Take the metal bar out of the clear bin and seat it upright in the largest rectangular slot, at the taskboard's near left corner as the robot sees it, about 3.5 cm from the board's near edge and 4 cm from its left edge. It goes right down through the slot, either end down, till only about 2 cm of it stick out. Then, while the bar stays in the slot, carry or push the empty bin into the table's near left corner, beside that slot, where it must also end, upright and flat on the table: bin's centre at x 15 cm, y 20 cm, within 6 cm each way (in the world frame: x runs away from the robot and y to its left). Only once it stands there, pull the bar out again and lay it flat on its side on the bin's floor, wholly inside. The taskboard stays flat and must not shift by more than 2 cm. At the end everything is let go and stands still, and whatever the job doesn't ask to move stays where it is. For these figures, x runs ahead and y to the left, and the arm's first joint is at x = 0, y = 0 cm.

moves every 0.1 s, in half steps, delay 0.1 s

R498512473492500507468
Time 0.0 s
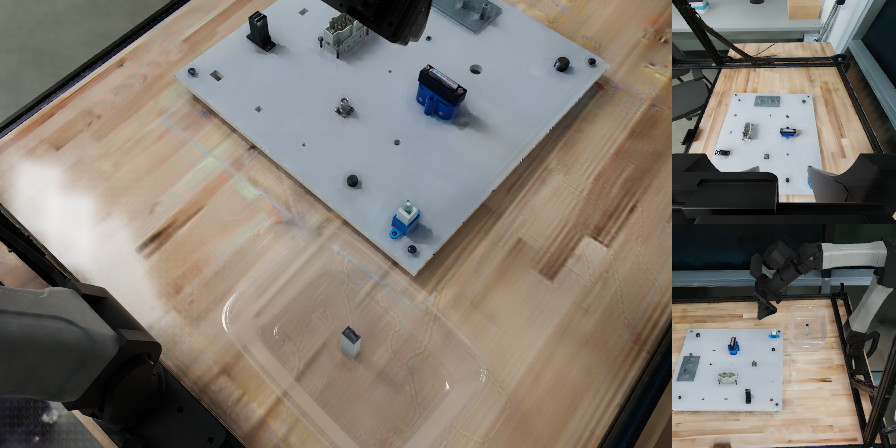C562 R509578340550568554573500432075

R494526444485500513468
R490538421477502520481
R481546408474498525500
R471552406472496529500
R467556407471494531500
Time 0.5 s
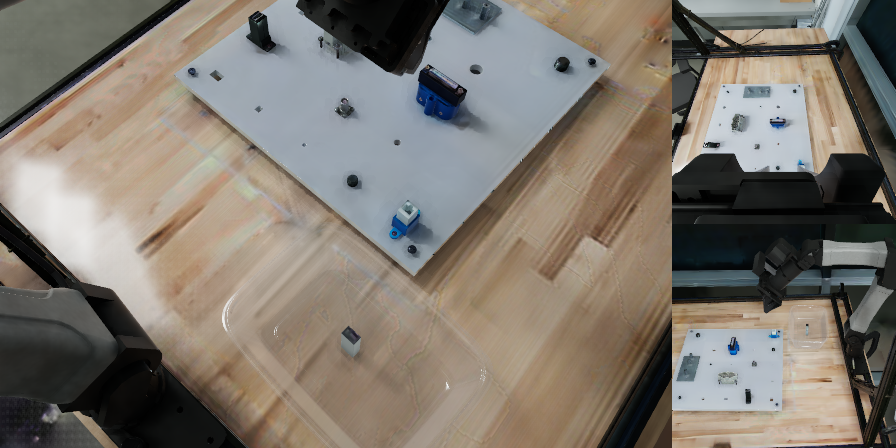C562 R511581329548575546570499429042

R462558408472492532500
R461560407471492533500
R461562407471492533500
R458564406471492536500
R460566408471492536500
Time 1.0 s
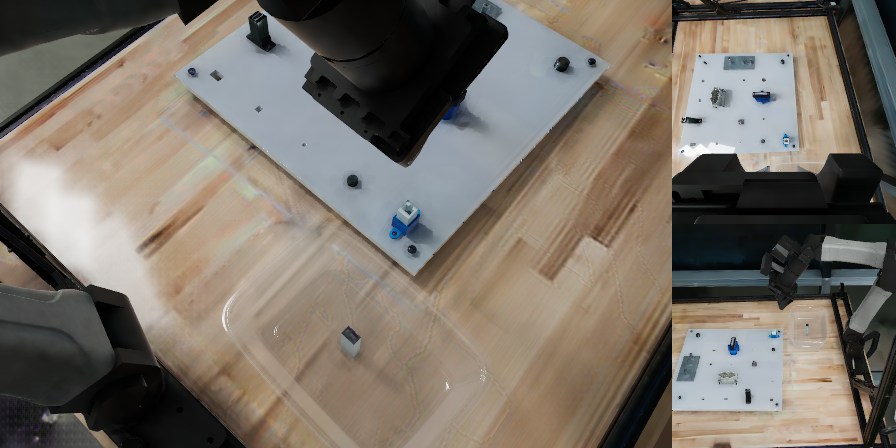C562 R510587312539586534569497428041

R461566409472492538500
R461570412470492539500
R460572415470492539500
R461570422472494538500
R465574432472494535500
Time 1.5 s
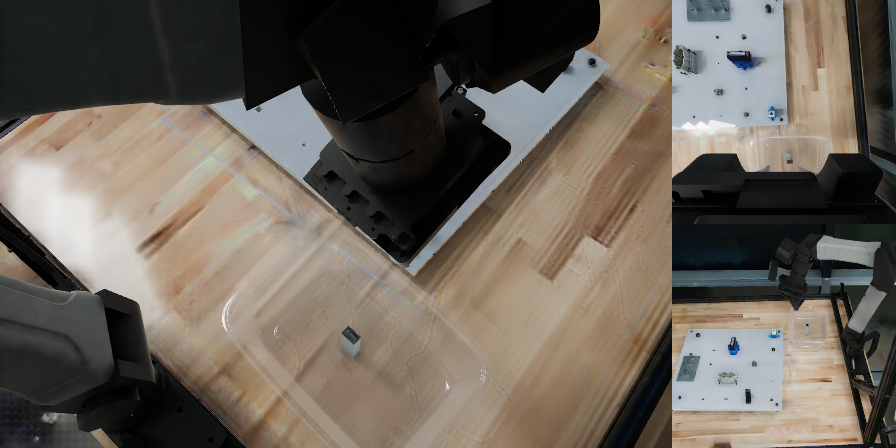C562 R508595297525594521569497428041

R470572444472496532500
R473568454475496529500
R479560460479496524500
R482540470486498517500
R487536479488498513500
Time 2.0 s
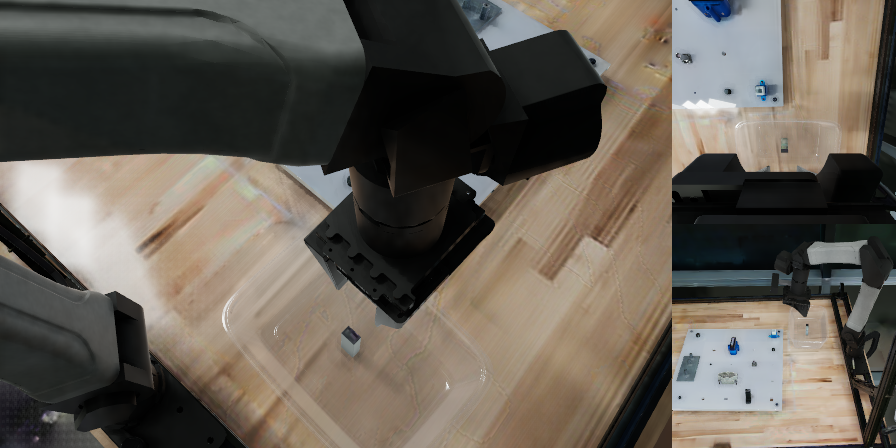C562 R505607288508599508571500429041

R490534485489498512500
R488538486488500513500
R487538488489500515500
R488536489489500512500
R486534491491500511500
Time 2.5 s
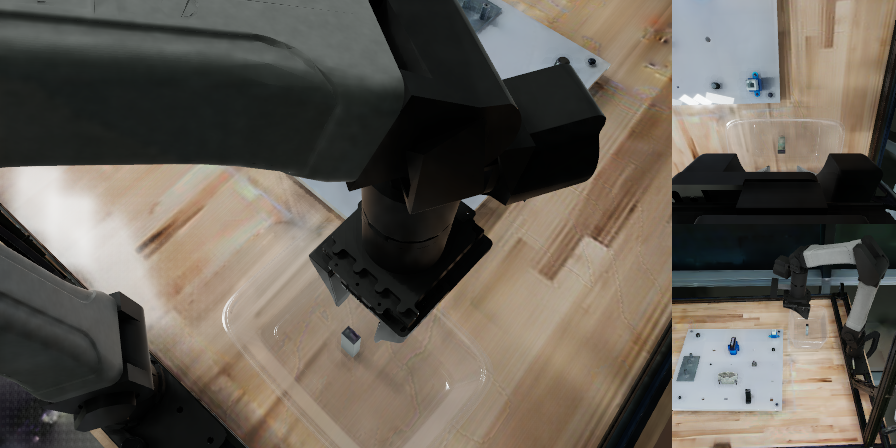C562 R505611286505600503571499429041

R485534492491500511500
R486530493492500512500
R486524496494500511500
R486520496495500510500
R483516496495500507500
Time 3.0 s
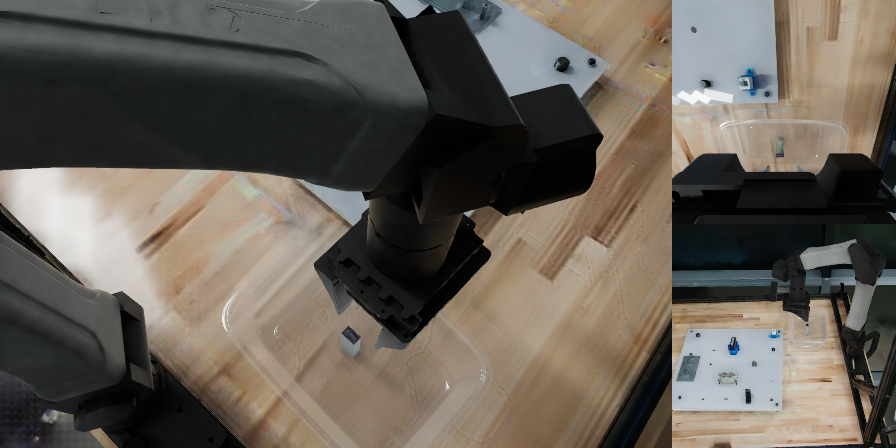C562 R505614285502600501571499429041

R483514496495500507500
R483514496495500510500
R483512496497500508500
R485512498497500508500
R486508496497500505500
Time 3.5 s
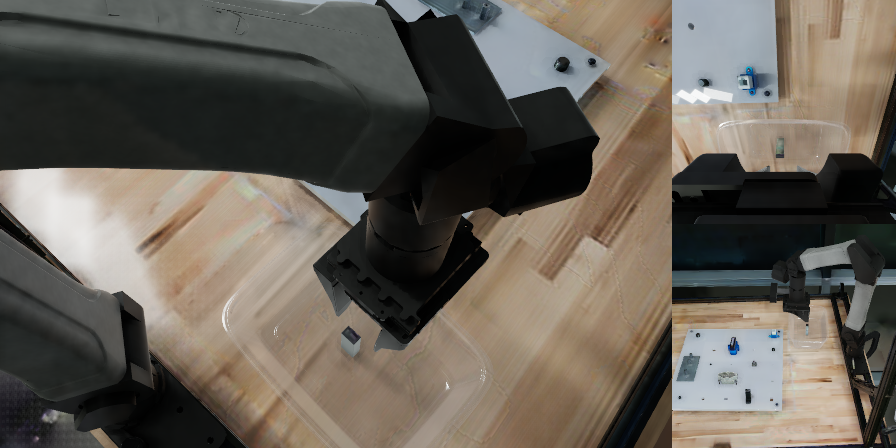C562 R504615285501600500571499430041

R493504498
R496502498
hold
hold
R497516500
R497528503500502503500
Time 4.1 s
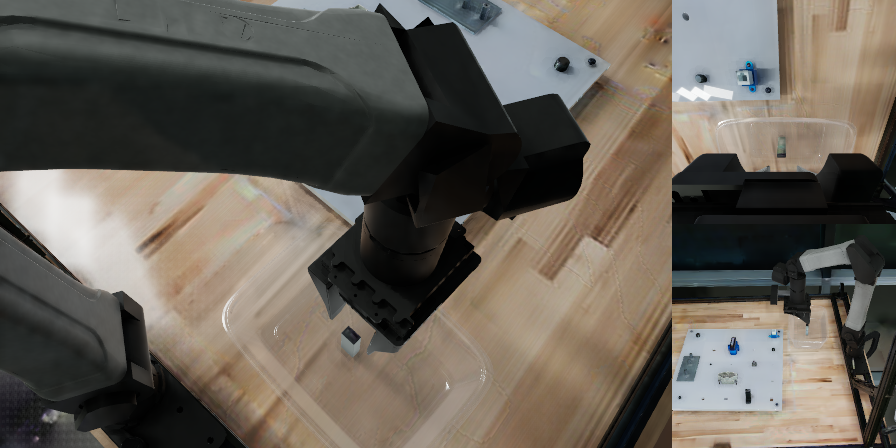C562 R503616285500600499571499430041

R500536503
R507532505
R512524505502502493500
R514518507503502492500
R514518507503502492500
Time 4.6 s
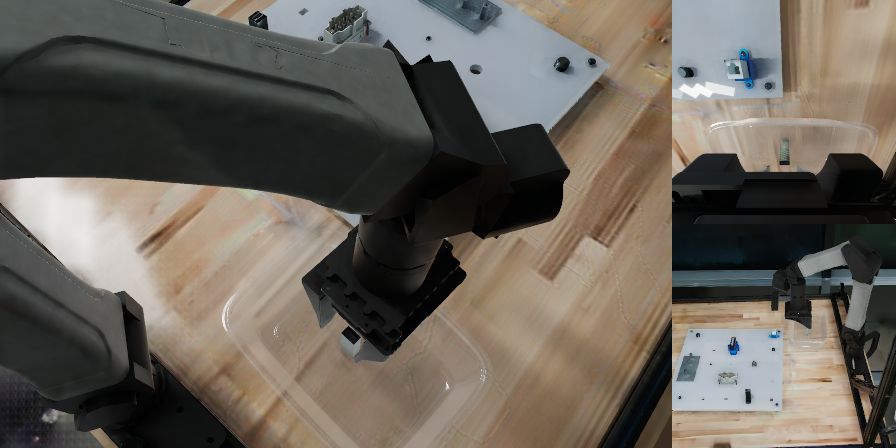C562 R501622284496600498570501429041

R512518508502500493500
R512520508
R511518506
R512512505
R511506504
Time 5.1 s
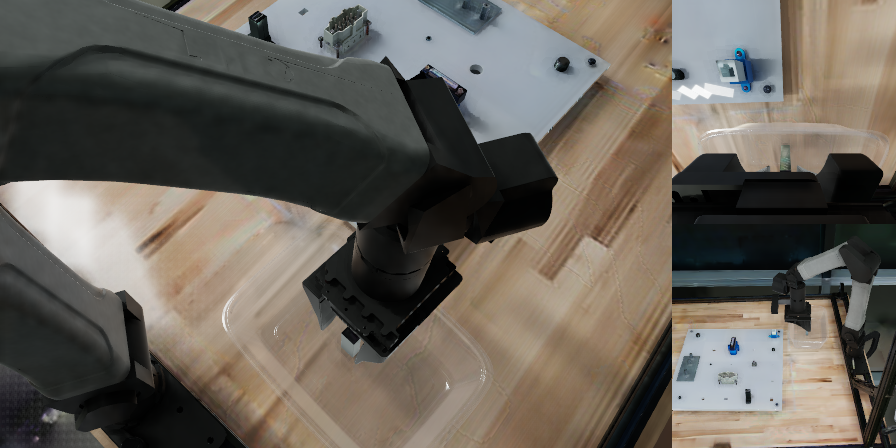C562 R501625285497600498570501429041

R511502504
R511502504
R508502503
R508502503
R507500502
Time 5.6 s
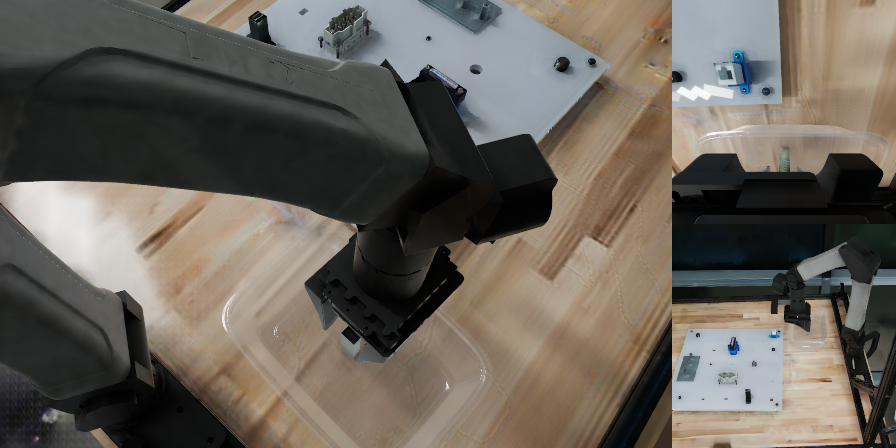C562 R502625285498600498570500429041

R504500502
hold
hold
hold
hold
R500500500500502500460
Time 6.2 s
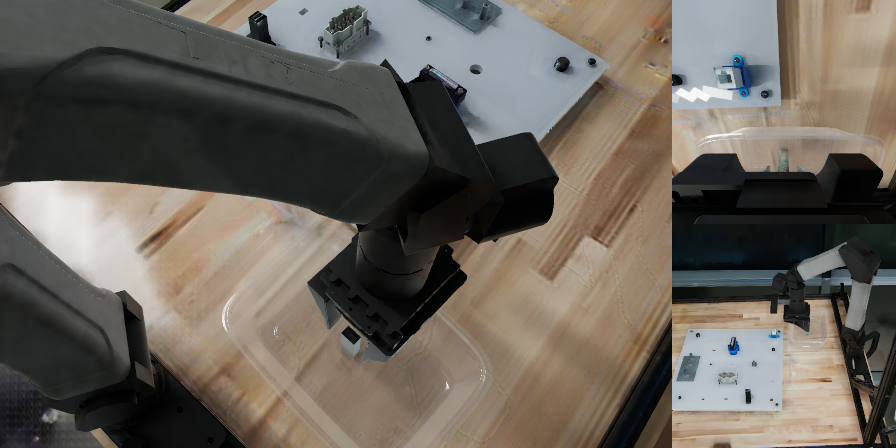C562 R502626285499600499570500429041

R500500500500500500460
R500500500500500500473
R500500500500500500488
R500500500500500500488
R500500500500500500488
R498470501
R497440505
R493396517
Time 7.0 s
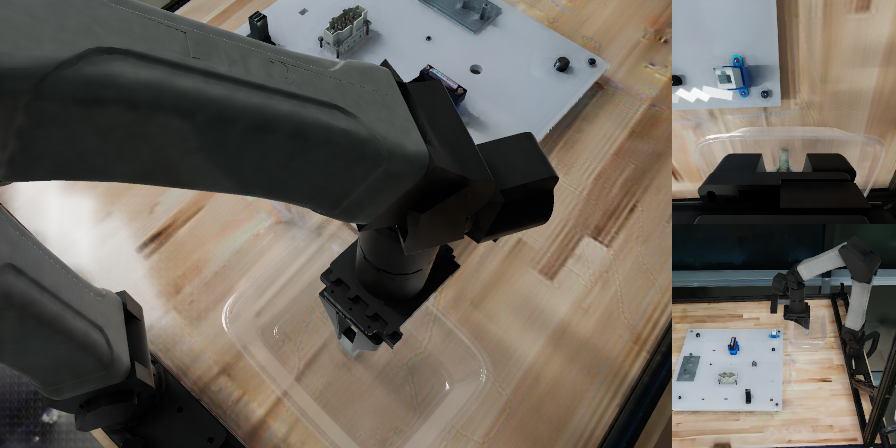C562 R502625285498600498570500429014

R491364526
R476386545503500492490
R454424556502502493490
R435460562500502497490
R450476541498506501490
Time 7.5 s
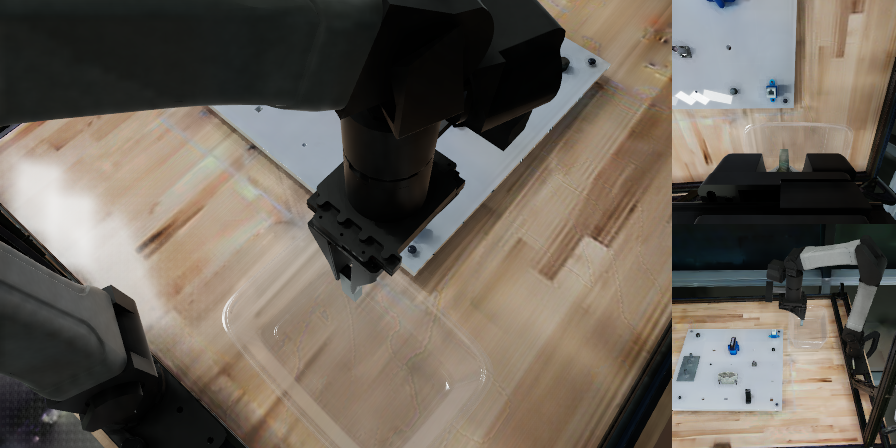C562 R501607295505600500573497432014

R462484544500510494490
R465490551502510490490
R458490568504506486490
R468492555505506488490
R474494555505510488490
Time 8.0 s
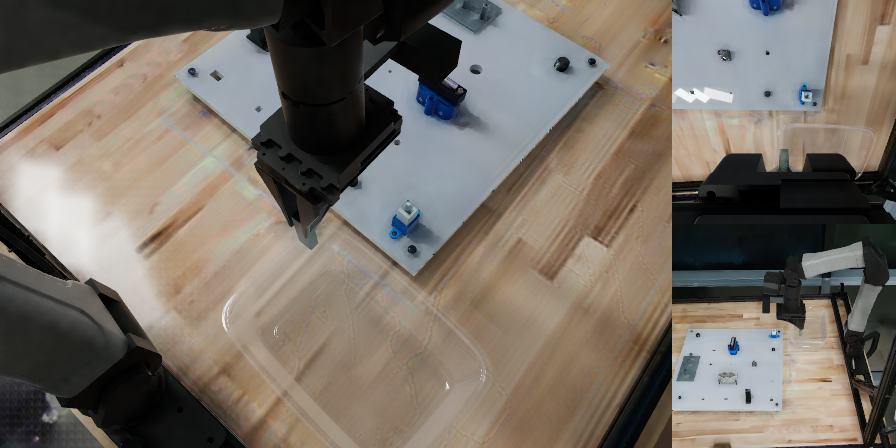C562 R491606307507600500575495434014

R473496561505510485490
R468498573504508483490
R476498561505508488490
R482498561505510488490
R483494568507510486490
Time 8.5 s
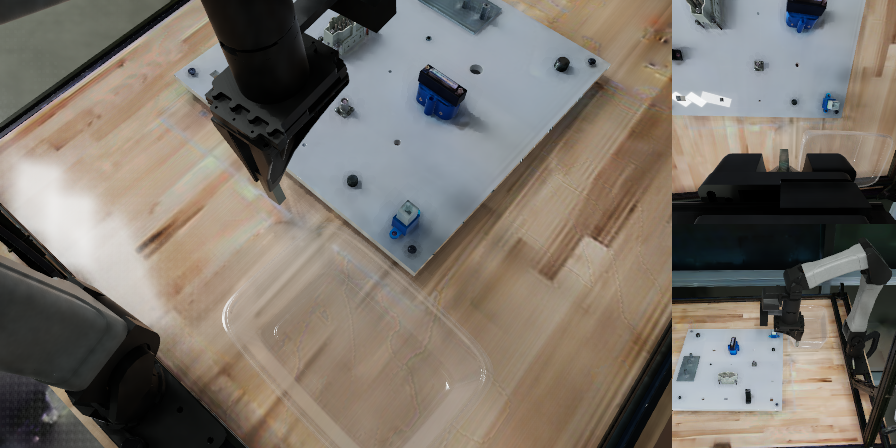C562 R484607317512599501575491435014

R476492585508508482490
R482490571511506485490
R485492571509508486490
R482492574508508485490
R476492588507506483490
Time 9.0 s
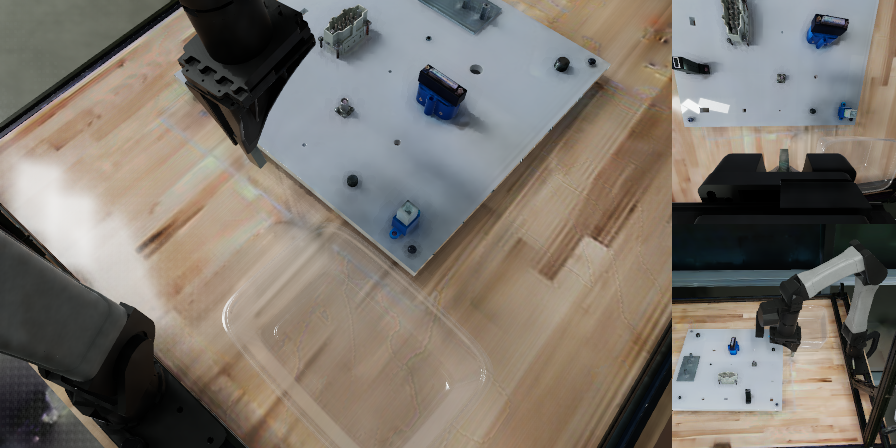C562 R477608330519598501574486434014

R480492571509506486490
R481490570509508486490
R480490571509508486490
R473490585508506485490
R476492566506504489490
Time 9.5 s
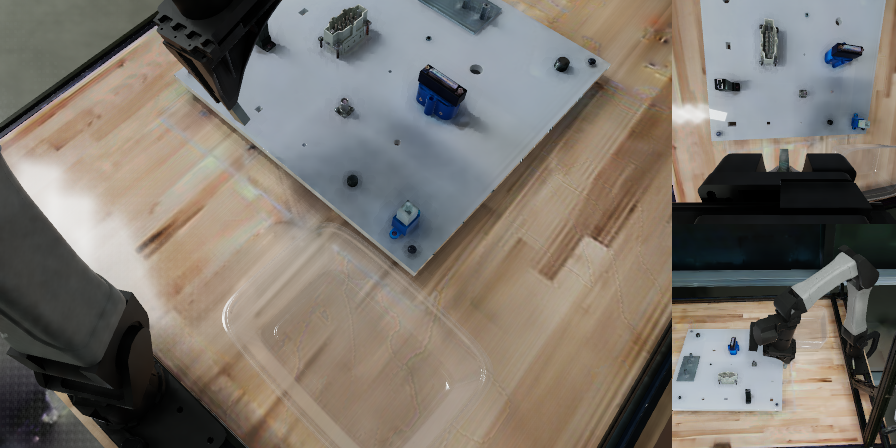C562 R471608344527596504573482434014

R479496564505506488490
R482496558505506488490
R481496564505504488490
R478496557505502488490
R489492539503504492490
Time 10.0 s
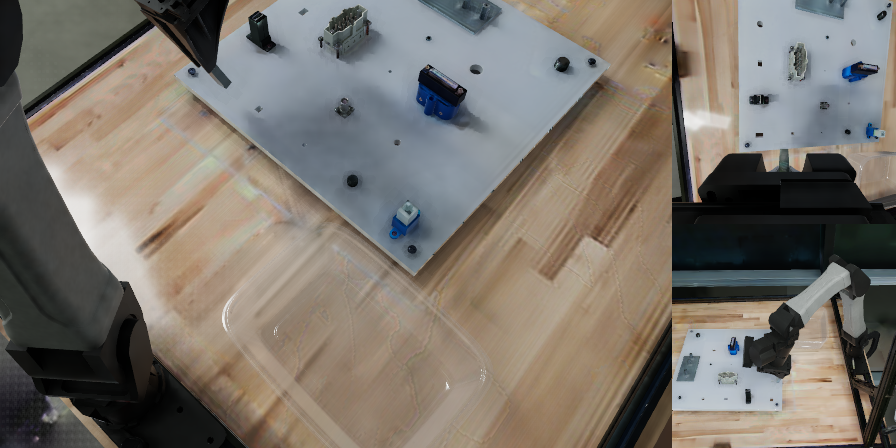C562 R464610357533594506572479434014

R494492529503504492490
R497494524502504493490
R497494524502502493490
R494496524
R496494522
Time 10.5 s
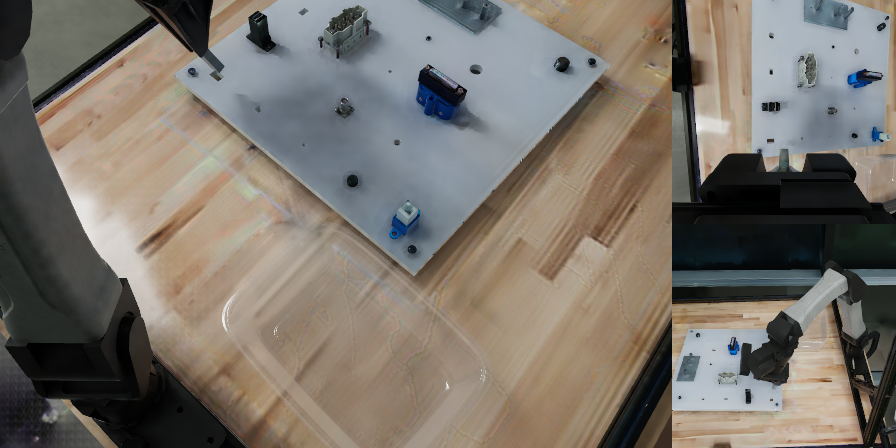C562 R462611362536593507571477433014

R497494521
R497494521502502496490
R496494520
R498494513
R499492508
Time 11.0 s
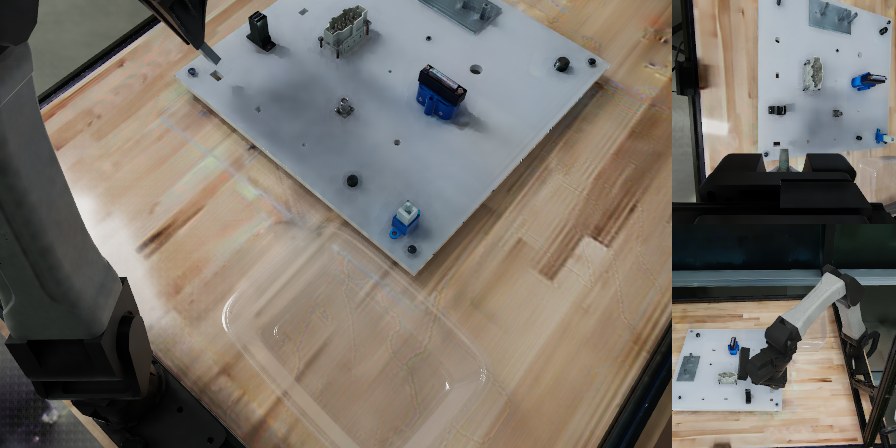C562 R460611366537592508571477433014

R504492505
R504490505
R502490506
R502492506
R502492506
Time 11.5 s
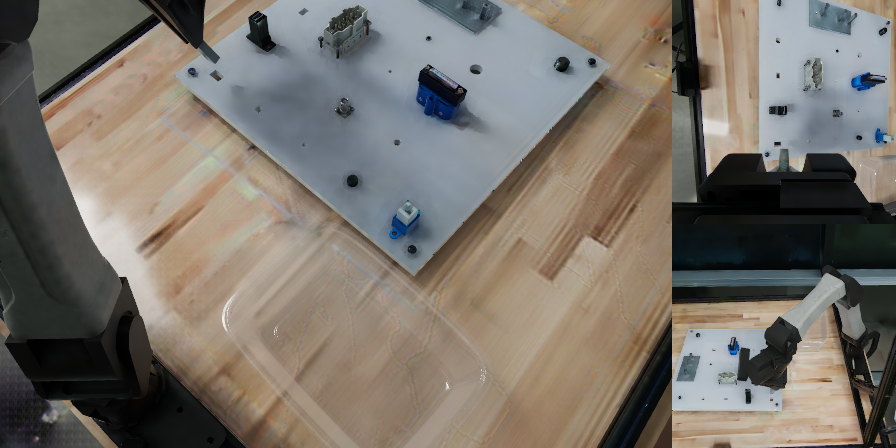C562 R460611366538592507571476433014

R503498503
hold
hold
hold
hold
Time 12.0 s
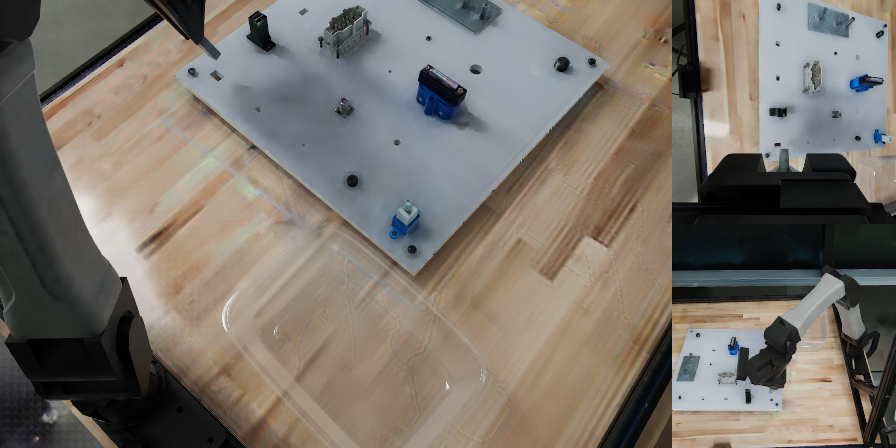C562 R461610366538592507570476433014

hold
R498514501
R500524503
R498532504
R498538501
R499538498
R497534500
R498528501
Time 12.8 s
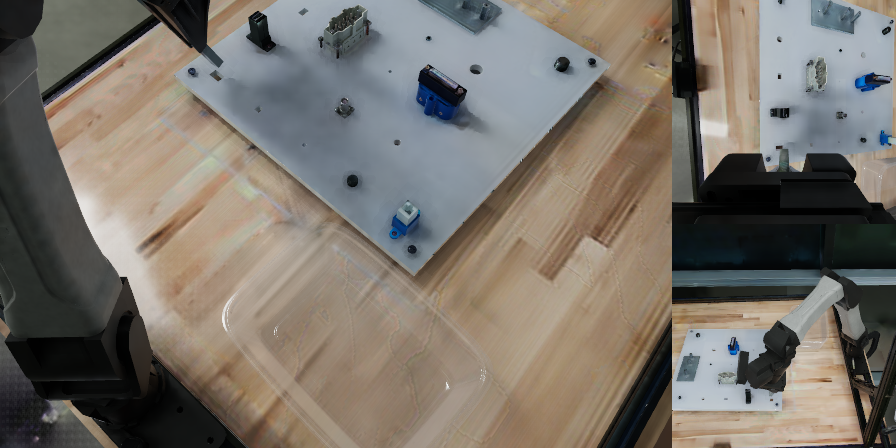C562 R461614367538592507570476433014

R498528501
R497528500
R499528498
R499522498
R499518498
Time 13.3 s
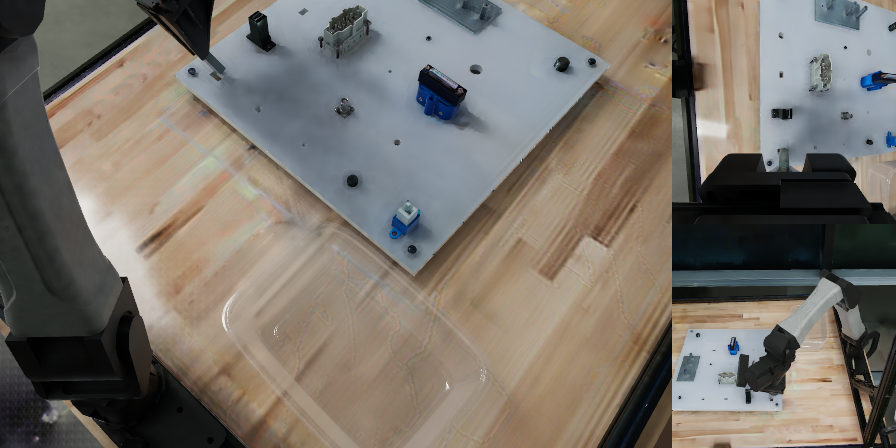C562 R461617367538592508570476433014

R497514497
R499512496
R498512494
R498512494
R498510494
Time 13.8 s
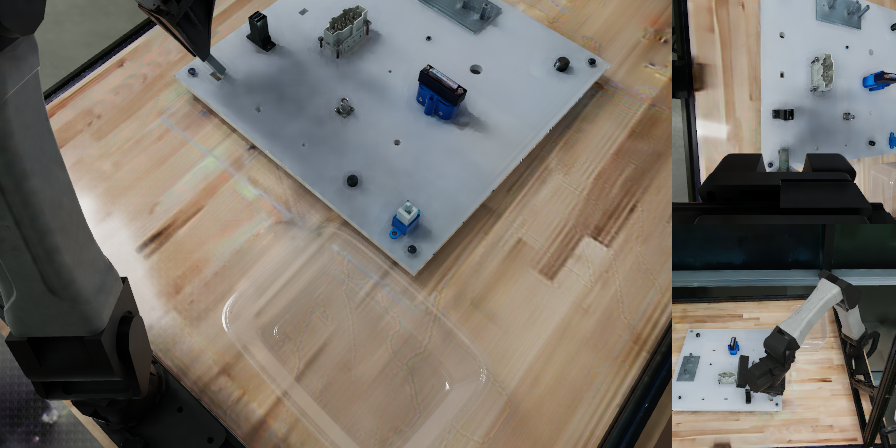C562 R461618367539592508570476433014

R499506498
hold
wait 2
R490502501
R479504500
R473508500
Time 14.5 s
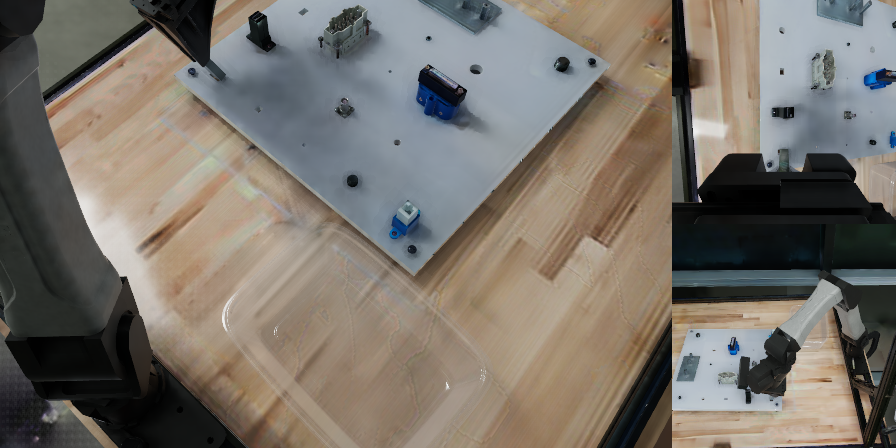C562 R460619367539592507570476433014

R473508500
R475508498
R472508498
R475510498496502514490
R476510500496502522490
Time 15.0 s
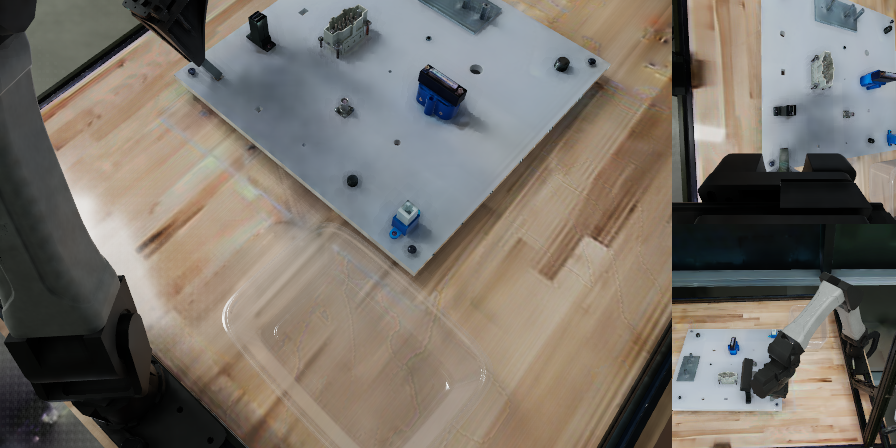C562 R459620367543590508569473432014

R479512500494502532490
R480512501490504543490
R483512502488502553490
R486514502486502557490
R493516501487500559490
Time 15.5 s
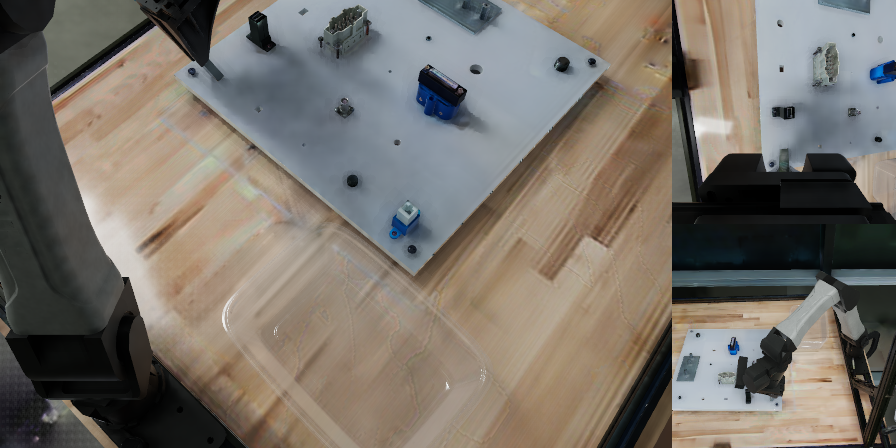C562 R460620367531595504569480430014

R497518503488498556490
R494518502491496545490
R496522501494496532490
R497520500496496522490
R503518500496496520490
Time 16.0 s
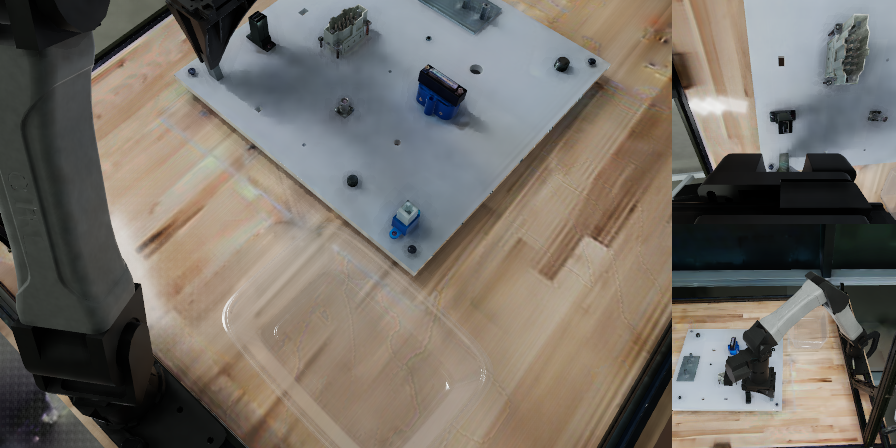C562 R462621368509600499570493429014

R500510500498496515490
R498506501499496514490
R498504501501496510490
R501508502499496508490
R501506502501496507490
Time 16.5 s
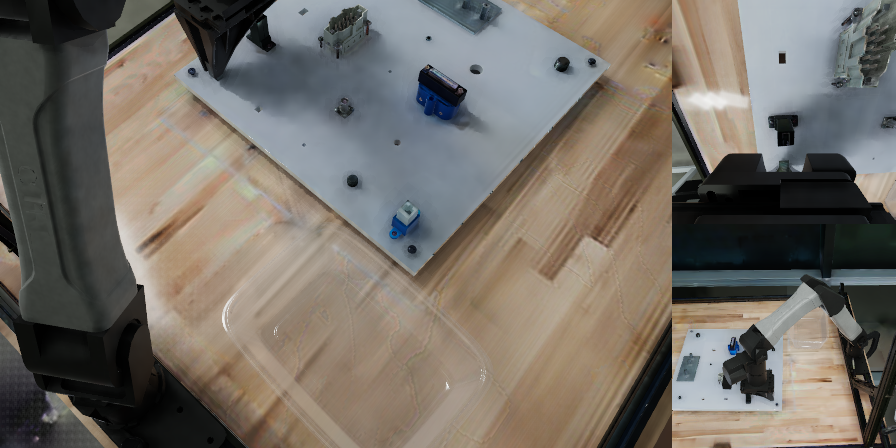C562 R462625368504600497571495430014

R500506500501498507490
R498502501501498507490
R500500500501498507490
R498500501501498507490
R498500501501498507528
R500500500500498506528
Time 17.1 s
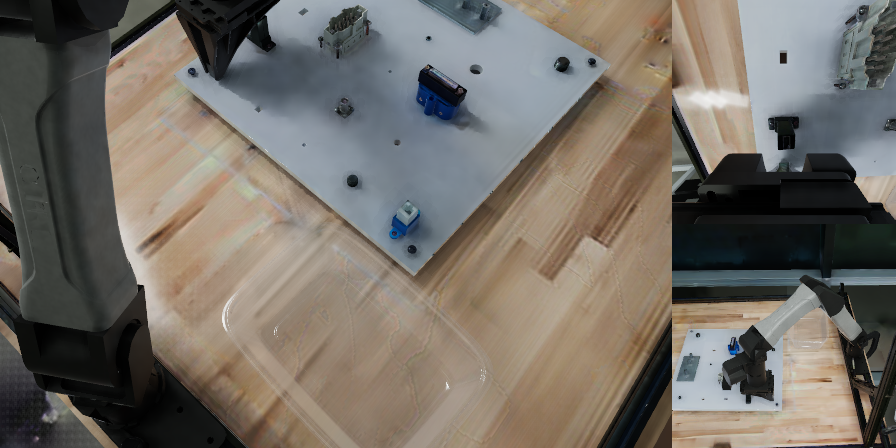C562 R463626368503600497572496431014

R498500501501498504525
hold
hold
hold
hold
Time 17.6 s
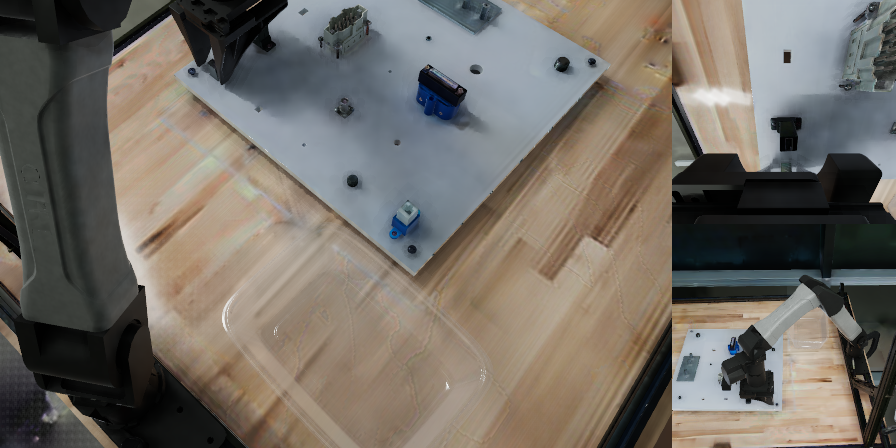C562 R462626368500600498573499431040

hold
R502470499
R502440499
R512416471497502497500
R521406442496502495500
R529424411493502492500
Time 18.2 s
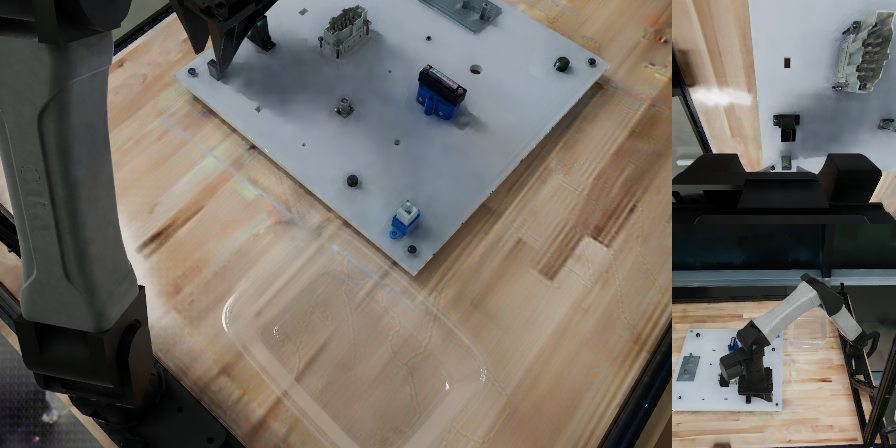C562 R463622369500600498573499431040

R531440396492502491500
R531462393492500491500
R523480426495498491500
R526484432496498490500
R529482433498498489500
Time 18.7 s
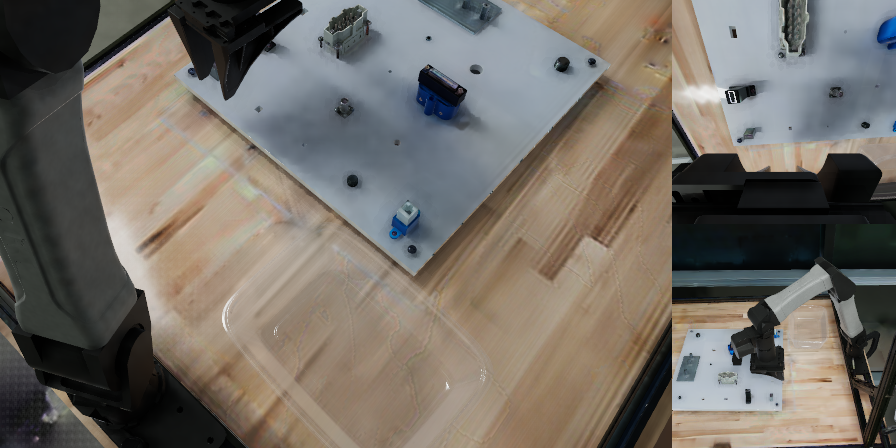C562 R467614351501600492571494430040

R532480419499498487500
R530478440502500487500
R530480440502498487500
R531484436499498487500
R534486417497498487500
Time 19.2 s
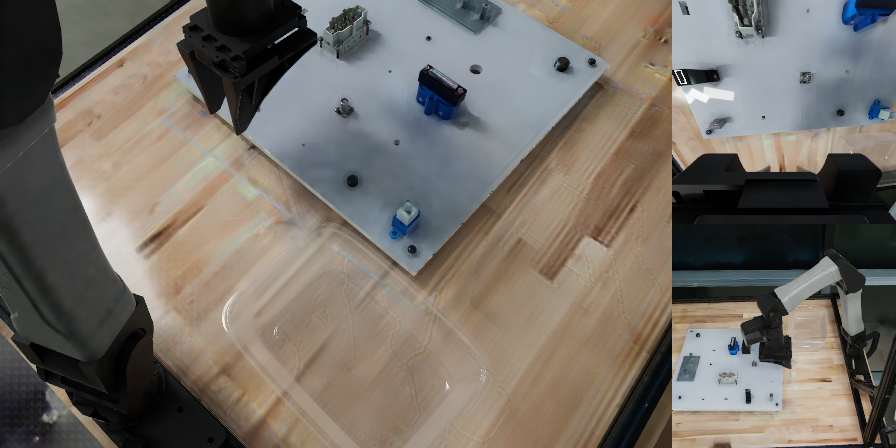C562 R472613338504599489570489429040

R530484437498498489500
R530482437499496487500
R530484431498496489500
R531486414497498487500
R529486435498498489500
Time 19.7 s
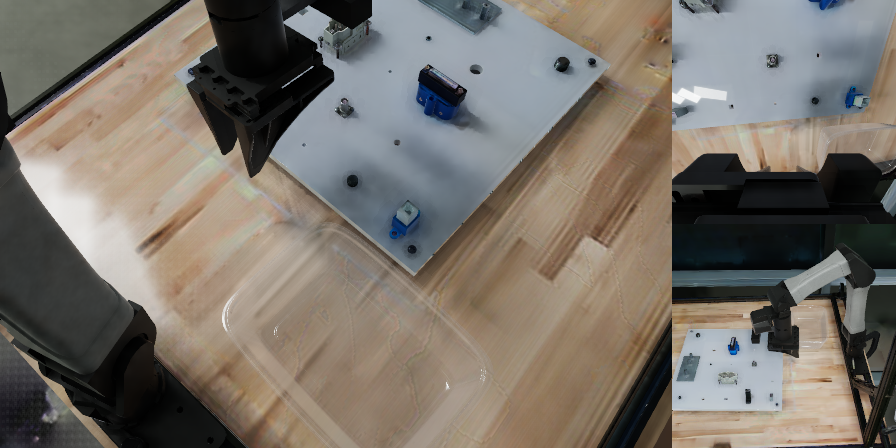C562 R477612324507599486569485429040

R527488437497496487500
R527490439496496490500
R526494435496496490500
R525490441498496489500
R519490455498494489500
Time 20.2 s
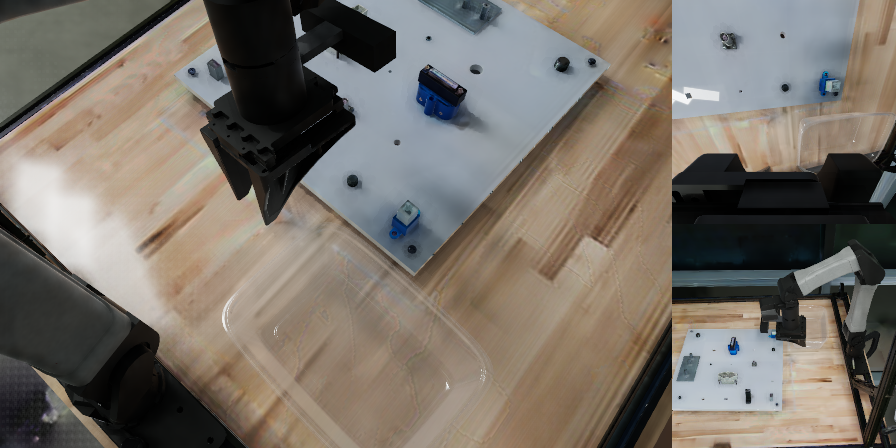C562 R481611311510598483567481428040

R515498466496494490500
R513504473496496490500
R513508475498498491500
R514506480499498490500
R515504484501500489500
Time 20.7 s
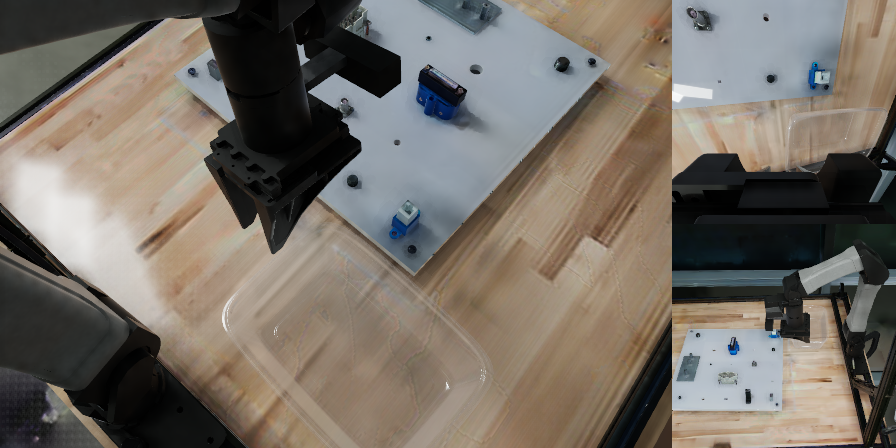C562 R483612305511597481568478430040

R514504485501498489500
R512504484501498489500
R511502485502498490500
R511498491502500490500
R509494495502500490500
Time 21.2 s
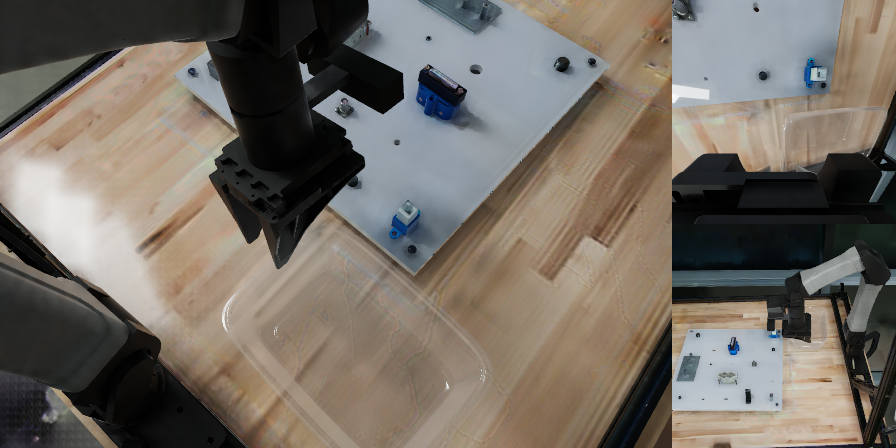C562 R484614303512597480568477430040

R509494498501500492500
R507494496502500493500
R507494496502500493500
R505494496502500493500
R503496497
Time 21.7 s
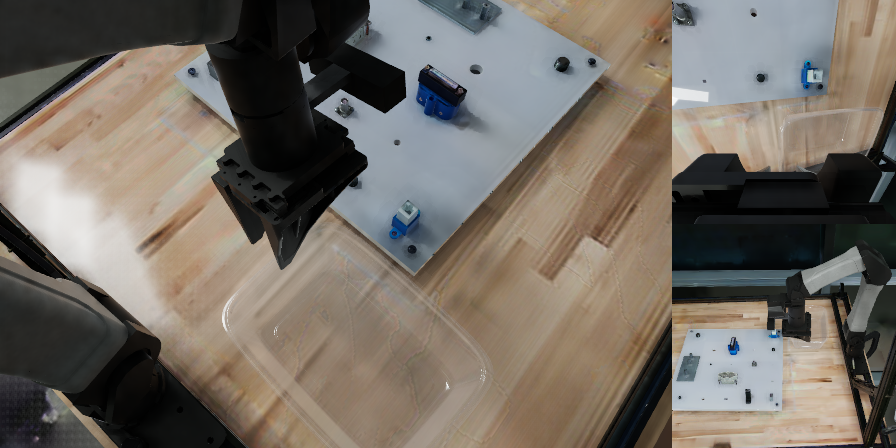C562 R485614303514597481568476430040

hold
hold
hold
hold
R500516500
R502530499
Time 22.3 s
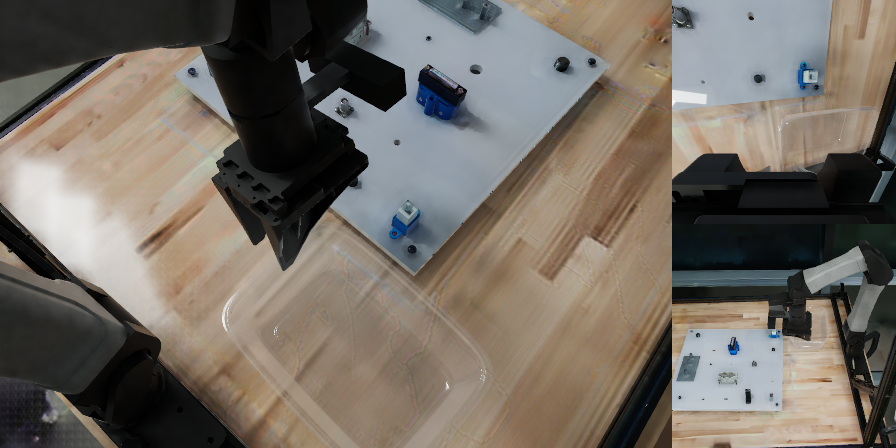C562 R485614302517597481567475430040

R502536499
R504534502500498500500
R507526505
R507522505
R508520503
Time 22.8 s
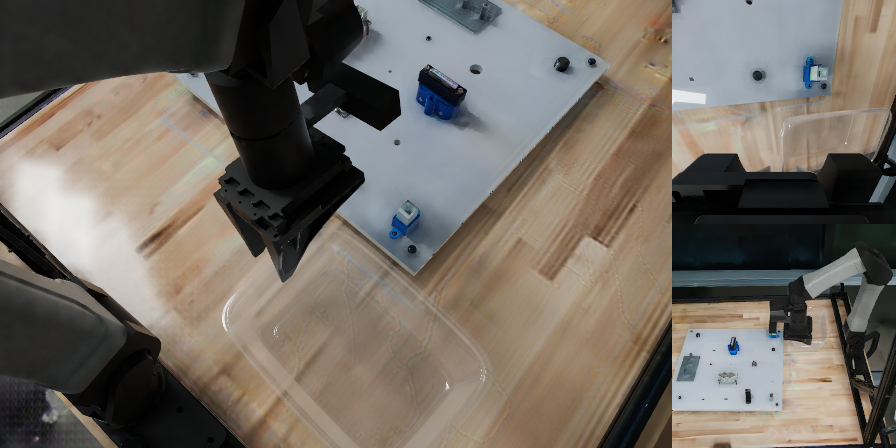C562 R485619302517597481567475430040

R507522502
R506522500
R503524500
R503518500
R503512500
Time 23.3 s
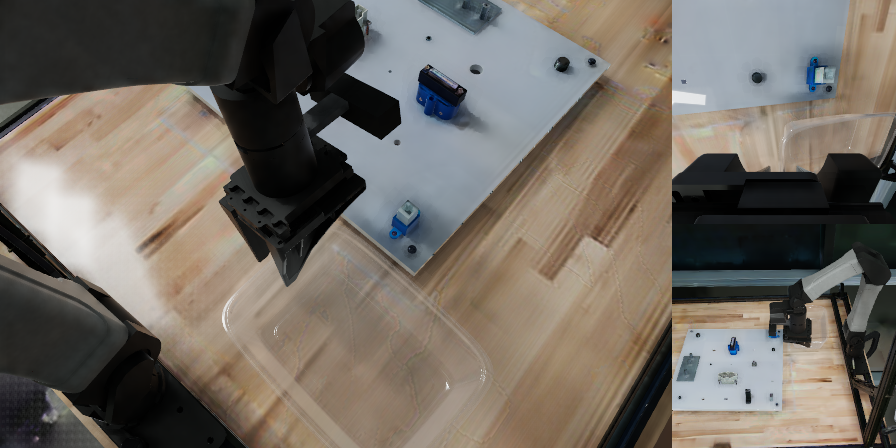C562 R485623302517597481567475430040

R504506502
R503504500
R502504499
hold
hold
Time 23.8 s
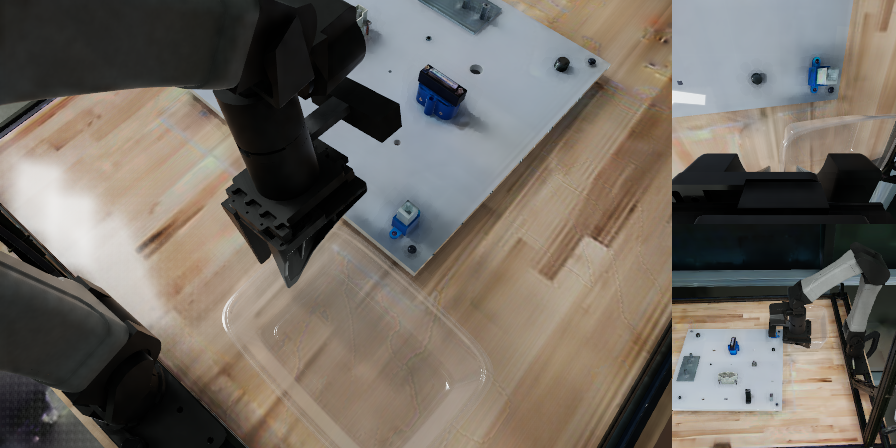C562 R485624302517597481567475431040

hold
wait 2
R501500502500500500495
R501500502500500500495
R501500502500500500490
R501498502500500500490
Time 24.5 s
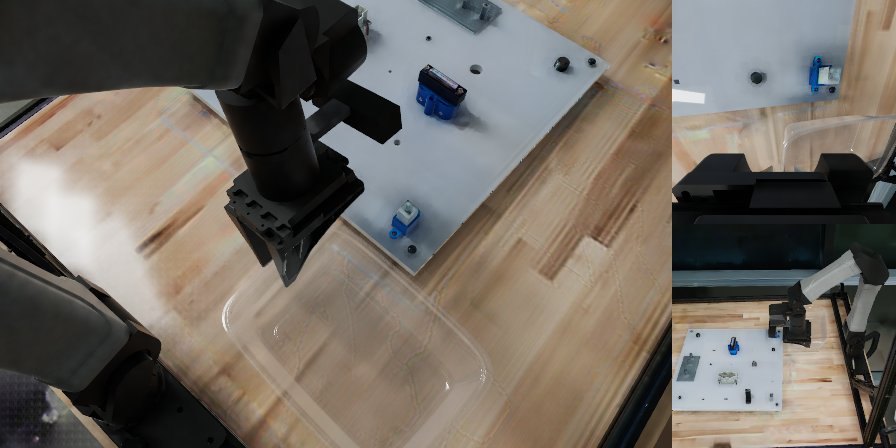C562 R485624302516597481568475431032

R501498502500500500490
R501498502500500500490
R501498502500500500490
R501498502500500500495
R501498502501500502495
